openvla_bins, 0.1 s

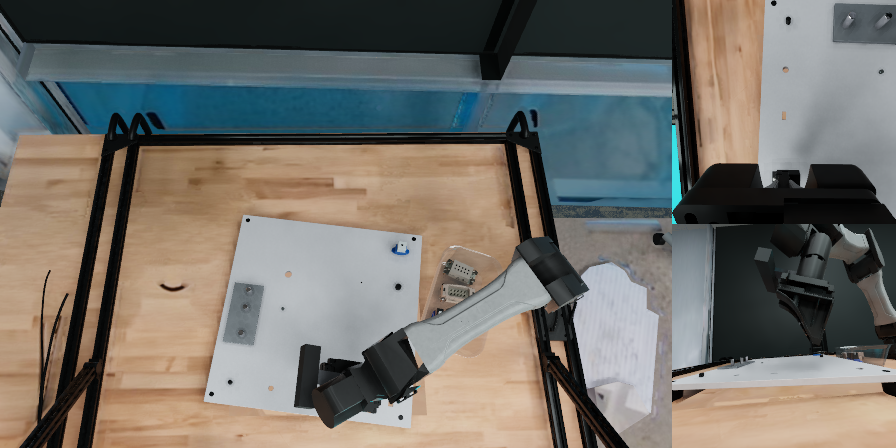R 37 297 929, -36 36 86, 9 -91 42, 11. Camera 1056, 2 -41 -91

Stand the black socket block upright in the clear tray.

137 121 126 128 129 130 0
